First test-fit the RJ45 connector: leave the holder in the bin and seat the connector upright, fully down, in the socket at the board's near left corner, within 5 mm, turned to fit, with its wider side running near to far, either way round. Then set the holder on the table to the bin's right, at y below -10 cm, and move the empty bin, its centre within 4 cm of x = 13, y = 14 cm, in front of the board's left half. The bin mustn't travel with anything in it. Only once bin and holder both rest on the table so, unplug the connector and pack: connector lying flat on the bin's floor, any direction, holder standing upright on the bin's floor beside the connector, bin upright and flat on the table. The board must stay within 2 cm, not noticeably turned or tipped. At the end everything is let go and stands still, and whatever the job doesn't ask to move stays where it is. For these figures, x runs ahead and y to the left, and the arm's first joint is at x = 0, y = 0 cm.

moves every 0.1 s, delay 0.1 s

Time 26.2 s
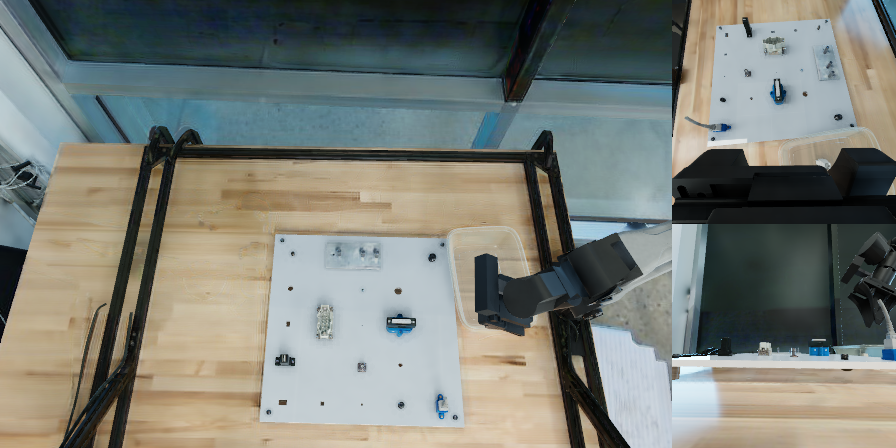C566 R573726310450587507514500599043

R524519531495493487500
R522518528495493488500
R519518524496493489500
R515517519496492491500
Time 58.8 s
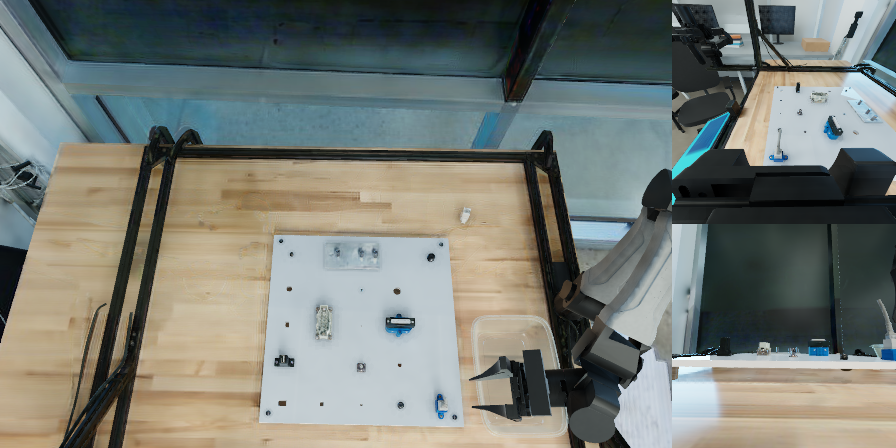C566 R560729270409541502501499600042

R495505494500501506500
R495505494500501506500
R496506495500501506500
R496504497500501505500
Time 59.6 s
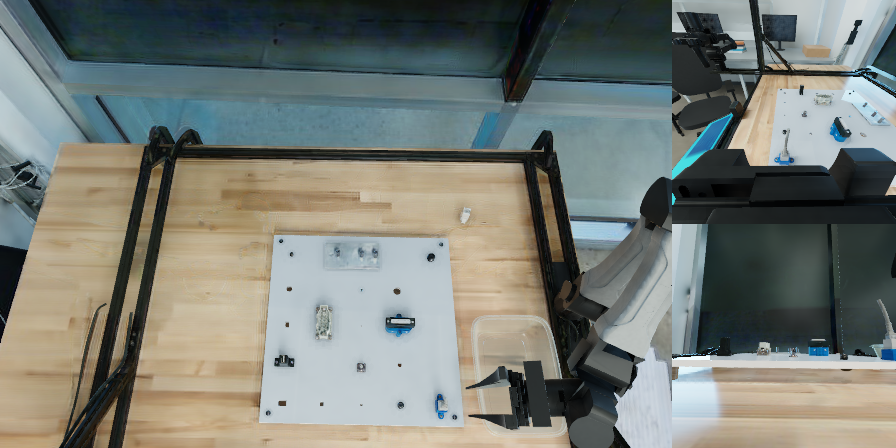C566 R560731267407537501501498600042

R498501501500501503500
R498501501
hold
hold
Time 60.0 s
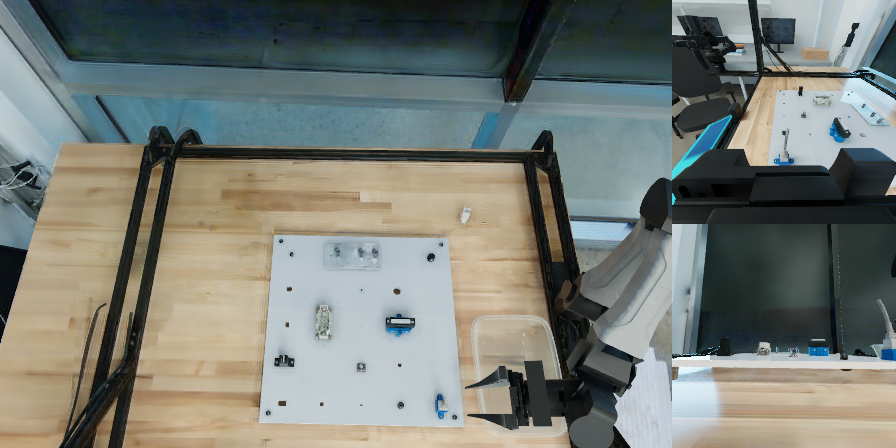C566 R559731268407535502502498600042

hold
hold
hold
hold
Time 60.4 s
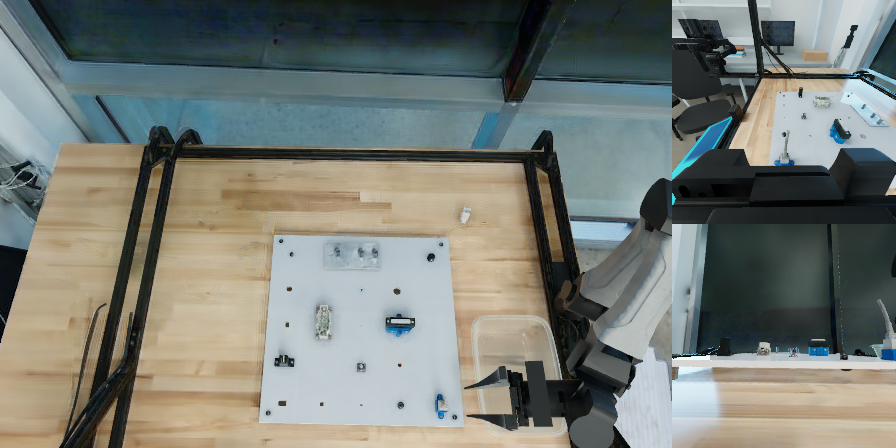C566 R559731268406535502502499600042

R494502496498499500490
R487503492497498500490
R488503492497498500500
R486504494496498499500
R487505495496498499500
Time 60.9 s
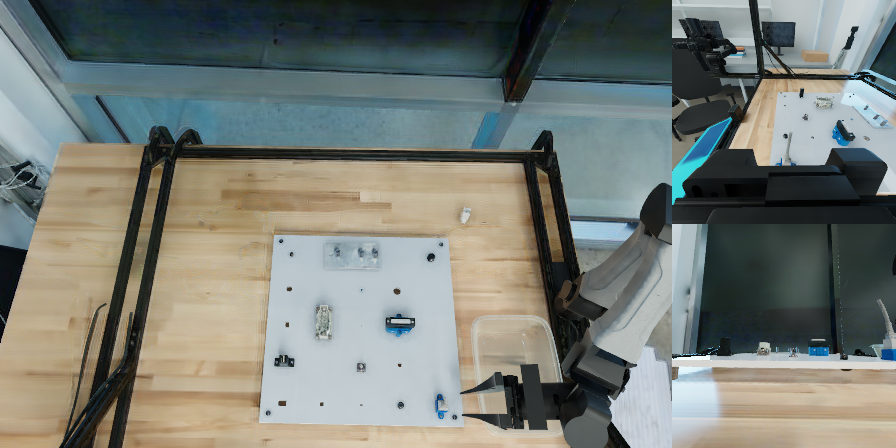C566 R556732266406533502502499600033

R487507496497498498500
R489507496498498498500
R490505496498498498500
R492504497498498498500
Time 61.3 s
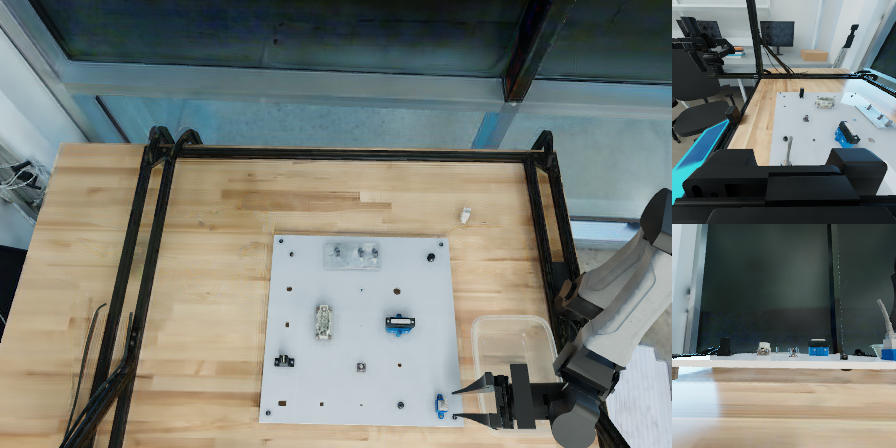C566 R553734267406534503502499600033

R492504498499498498500
R492505499499498498500
R492505499
R494504498498498498500
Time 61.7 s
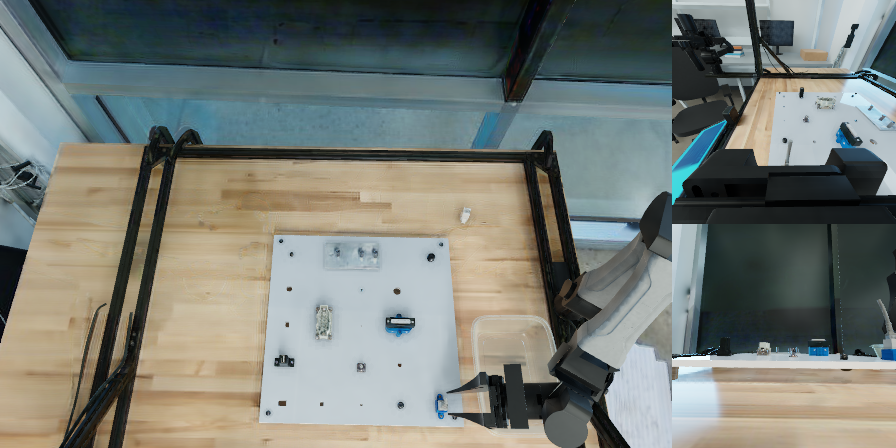C566 R551735267406534503503498600033

R496502497498498498500
R498502497498498498500
R498502497498498498500
R498502497498498498467
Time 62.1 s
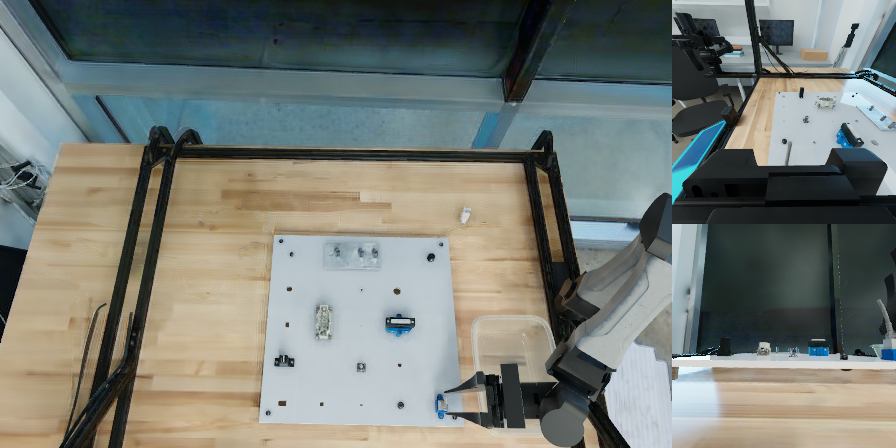C566 R551735267406534503503499600033

R498502497498498498467
R498501498499499498481
R499501499499499499494
R499501499500500499494
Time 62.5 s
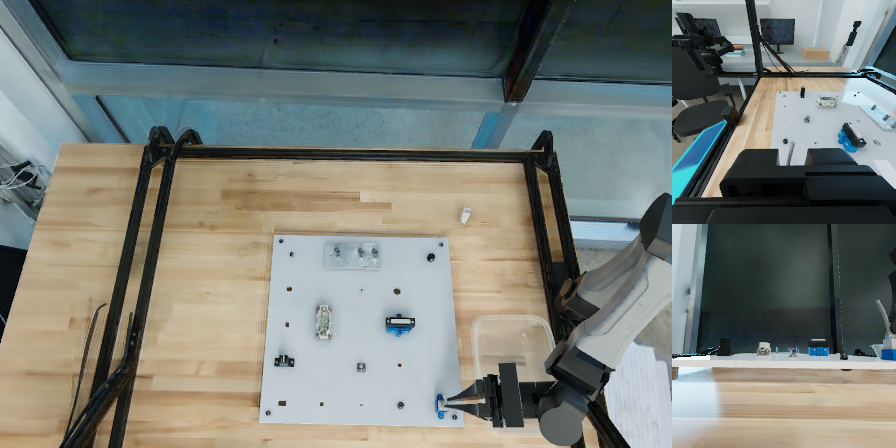C566 R550735267406535502502500600006

R499501499500500499494
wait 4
R501497501501500498494
R502494504503500497494
R502489505503500497494
R503484506503501497494
R510476504502500498494
R516468504502500499494
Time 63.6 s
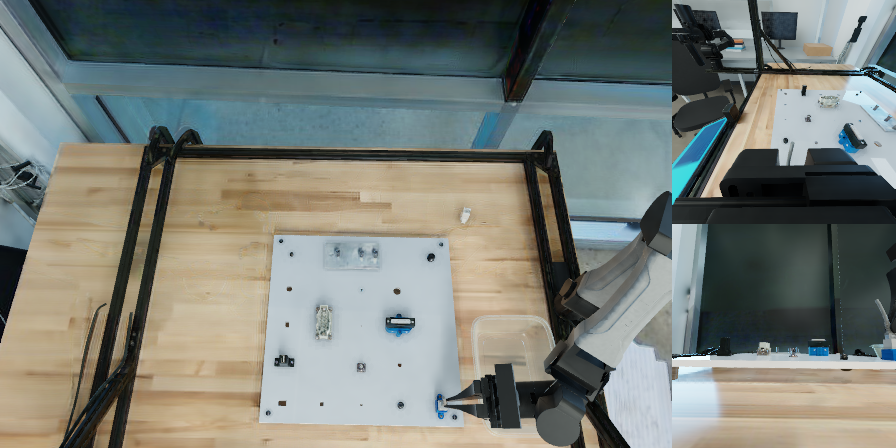C566 R550734267408539501500498600006

R521473504504494494494
R525483505507489489494
R527492507509485485494
R529497508511483483494
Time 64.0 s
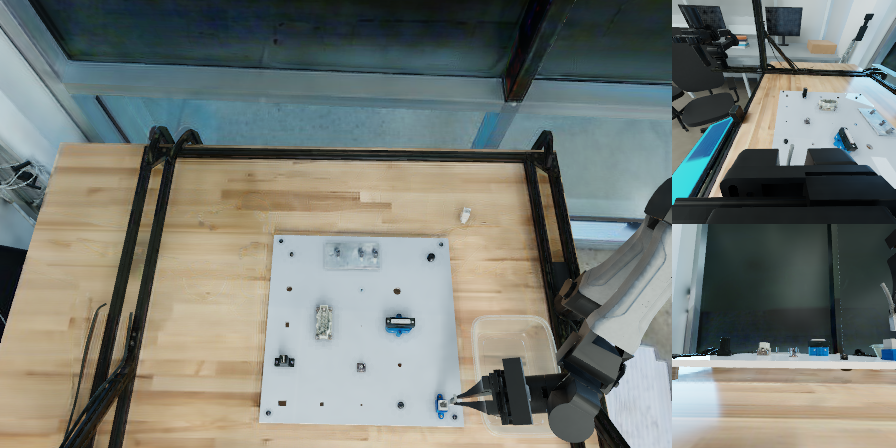C566 R555728267411545495493497600006

R529498510511483482494
R528497512511483483494
R528496513510483483494
R529495513510482483494
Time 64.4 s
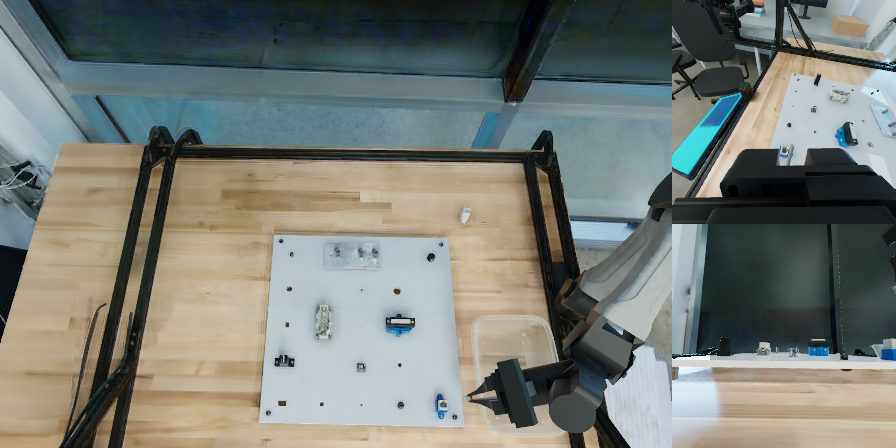C566 R562729270422561486477492597006

R529494513510482483494
R529494512509481483494
R530494512509481483494
R530494513509482483494
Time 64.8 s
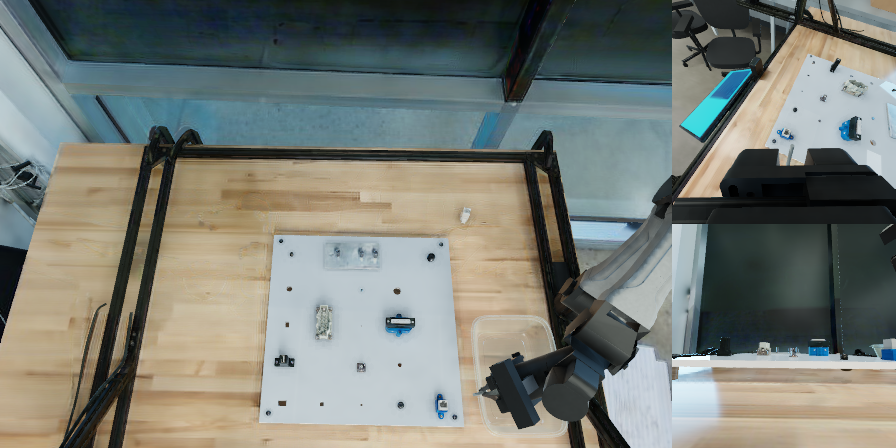C566 R568729272437575480460491591006

R530493513509482484494
R529493514509482484494
R527495514509482484494
R527496514510482483494
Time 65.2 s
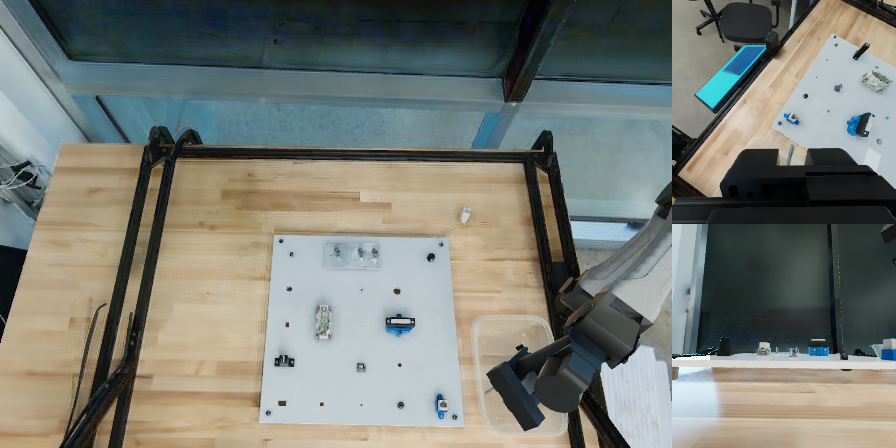C566 R574727275453585476446493584006

R526499513510481483494
R525500513510481483494
R523500513510482484494
R521499513510482485494
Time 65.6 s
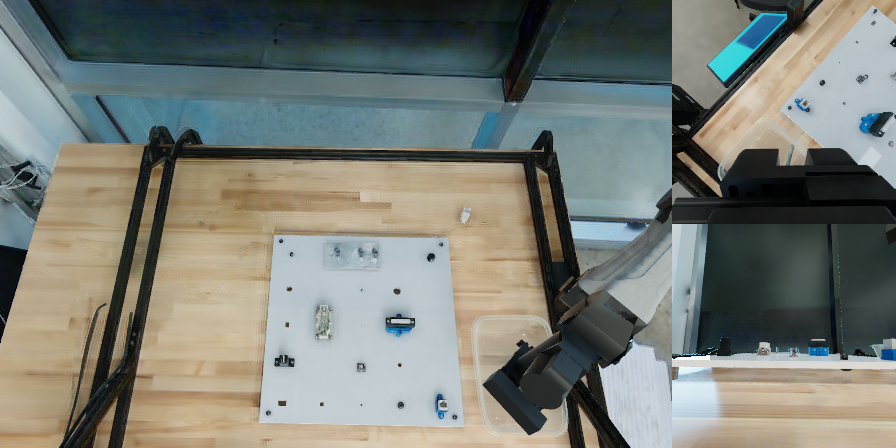C566 R580728277472593477432498574006

R520500512512482487494
R519502513513482490494
R519506513514482492494
R519509512515481494494
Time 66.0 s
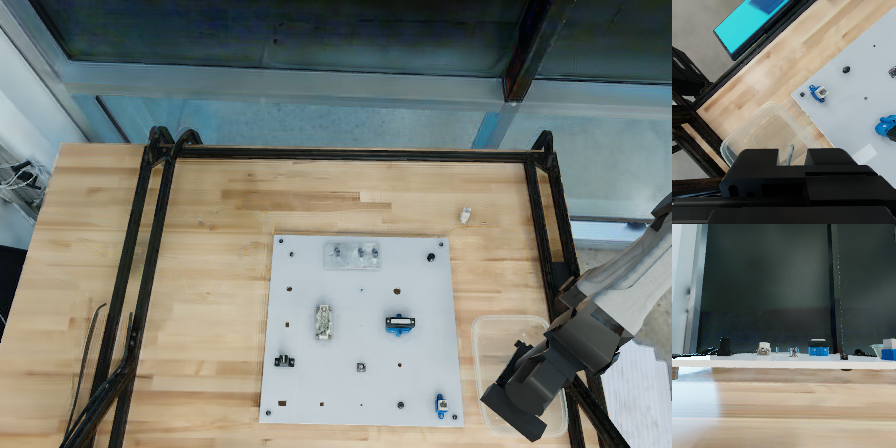C566 R584731280487598483423501563006

R518512509515480494494
R516516509516479494494
R514519511517480495494
R514520512517480495494
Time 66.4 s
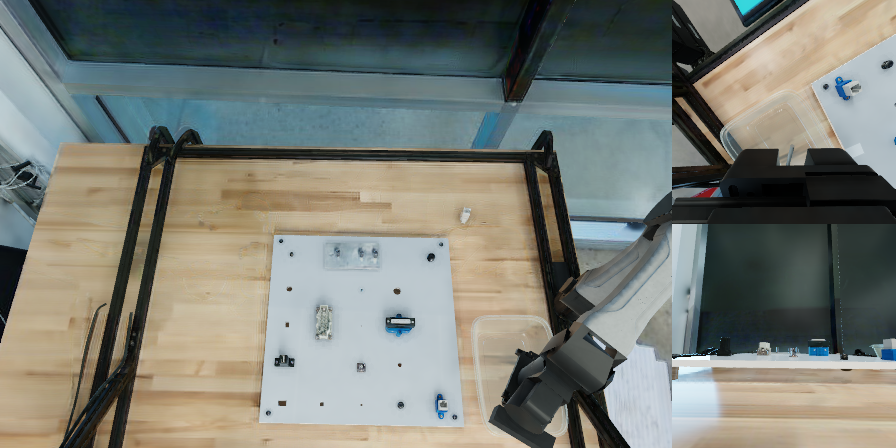C566 R589736280500600493412503547006

R513520512516482496494
R510519512514485498494
R505516510510490501494
R500515508507493503494
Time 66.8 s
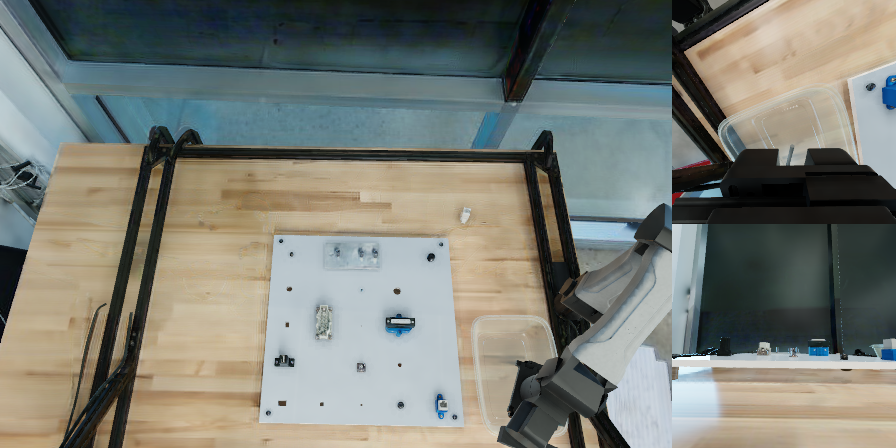C566 R593742281507600503407506537006

R496510504504495505494
R494510502503495506494
R494510502502496507494
R494510502503496506494
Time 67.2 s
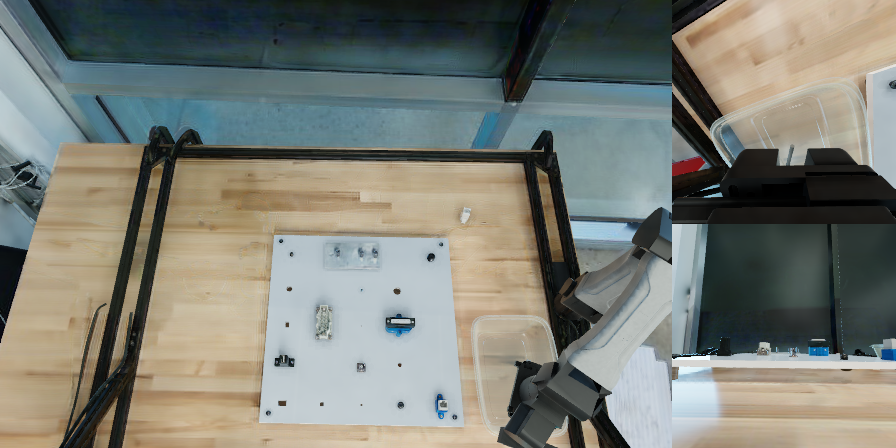C566 R593745282508600504407506536006

R495510504504496505494
R496510504504496505494
R497510506504496505494
R497507506504496505494
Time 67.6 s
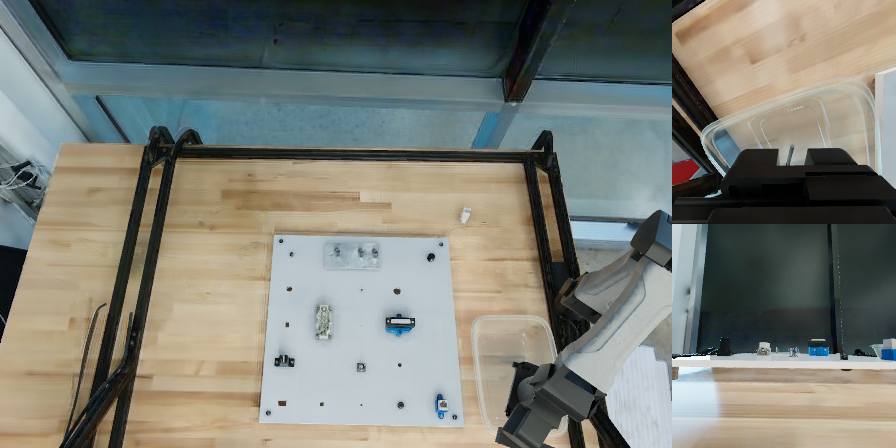C566 R594748282509599505407507536006

R496505504504496505494
R495503503503496506494
R495502503503496506494
R495501504503496505494
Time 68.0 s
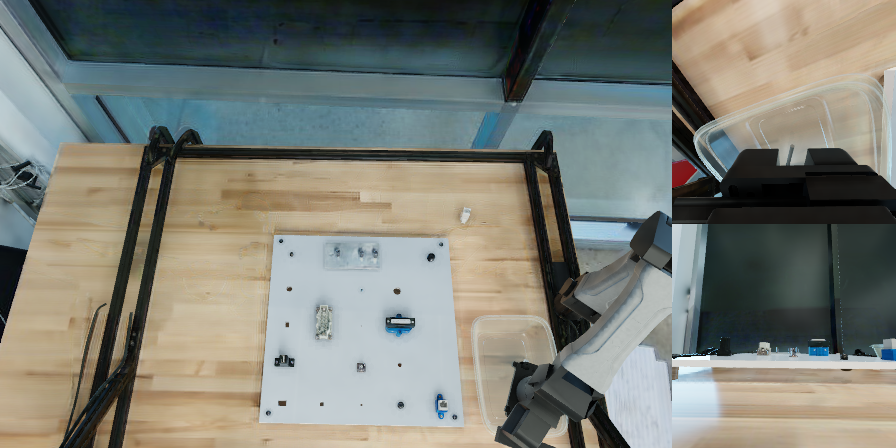C566 R594749282509599505407507536006

R495501504504496505494
R496500503503496505494
R497500503502497504494
R498500502
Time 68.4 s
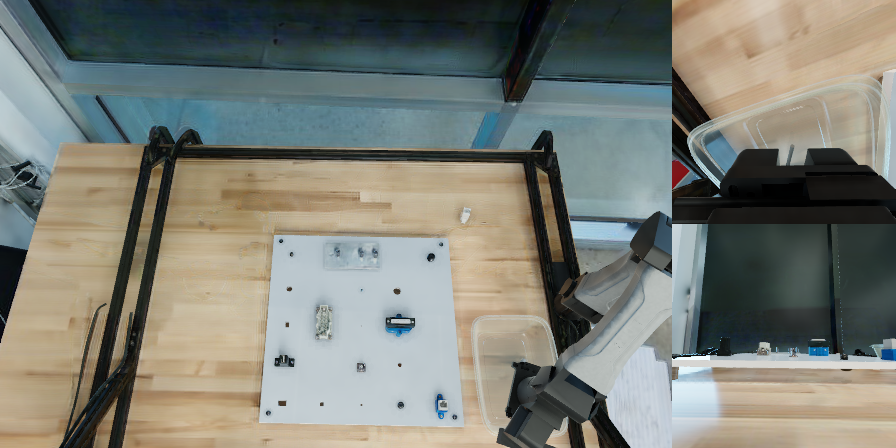C566 R593749283505600508406502533006

hold
hold
hold
hold
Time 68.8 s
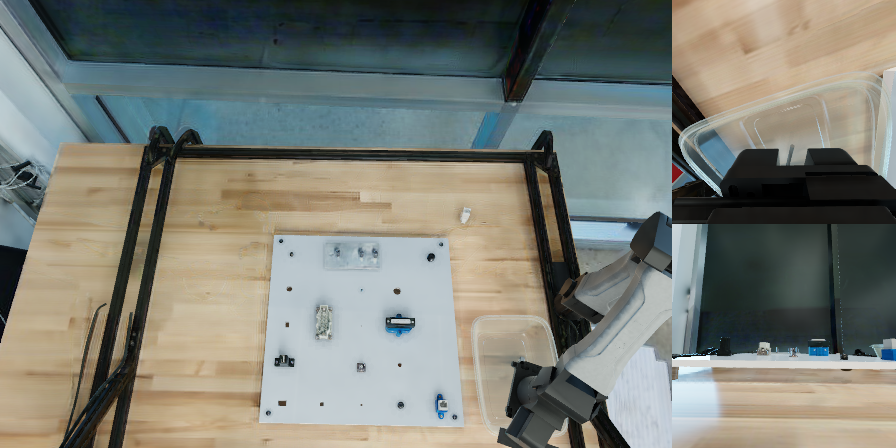C566 R592749284504600509406501533006

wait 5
R500499499499500500519
R501499499499500500519
R501499499500500499517
hold
hold
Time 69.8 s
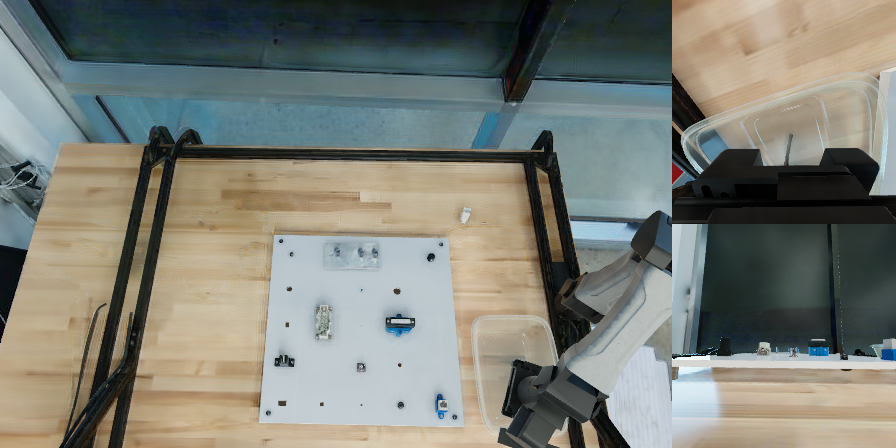C566 R592749284503600508405500533024

hold
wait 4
R503486504502500498500
R507472509504500497500
R506458509504500497500
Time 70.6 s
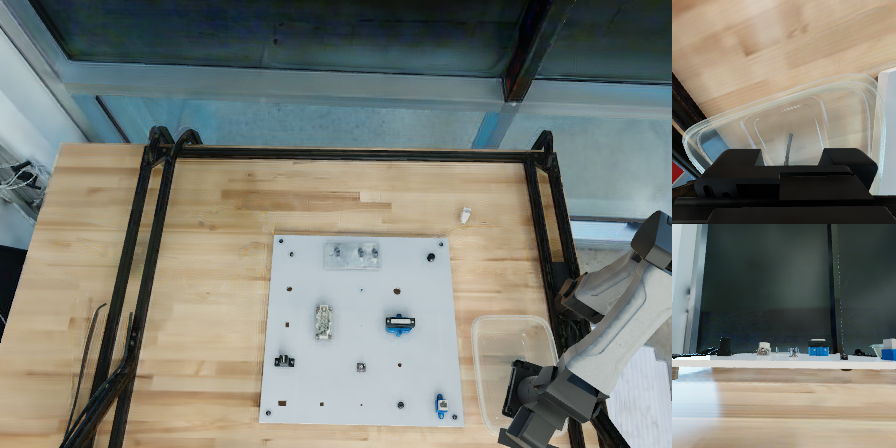C566 R592747283504600509405501533024

R506450511503500498500
R503454515501503500520
R501461520499507501520
R498473530497512502511
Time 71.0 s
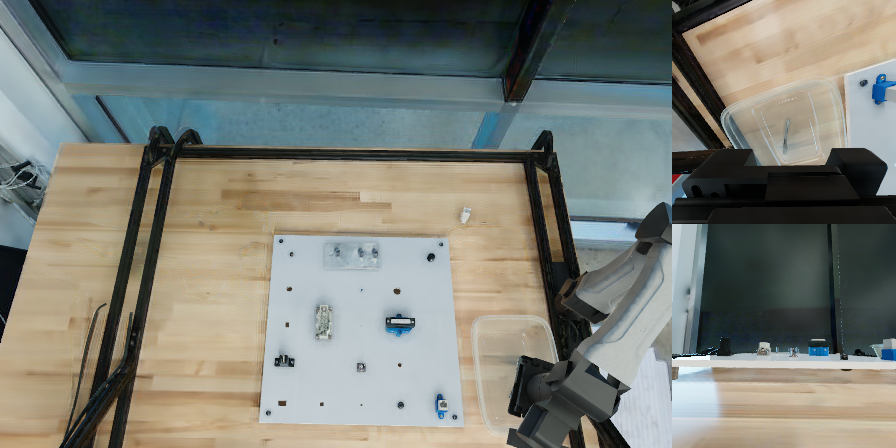C566 R592734284502600506406500533046

R494480536495517504500
R493486540494519505500
R496492544495518504500
R499497547496517502500
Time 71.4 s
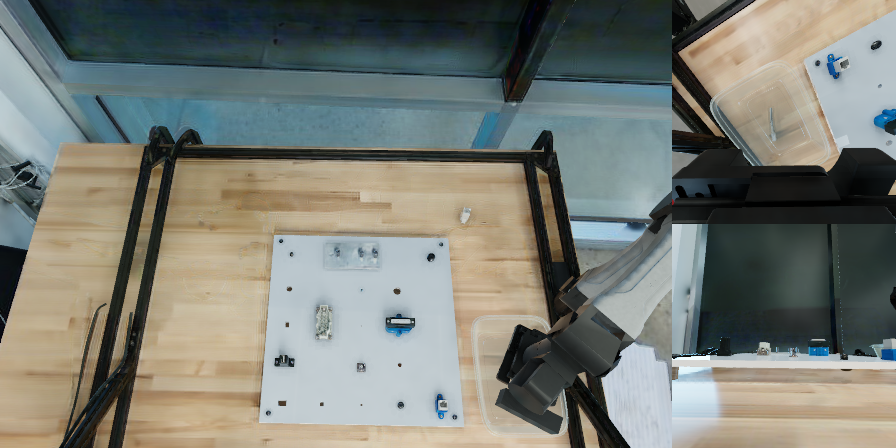C566 R587727294494600498415496552045

R500499546495517501500
R500499543493516501500
R500500541492516502500
R500501539492515502500
